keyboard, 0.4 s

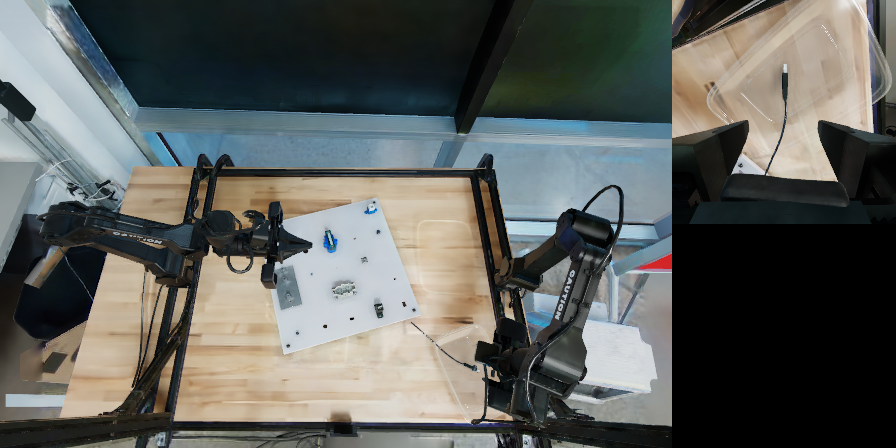R 354 893 75, -13 99 7, -34 3 -94, 63. Camera 1028, 0 90 44, 100 0 0

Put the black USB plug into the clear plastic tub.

esc
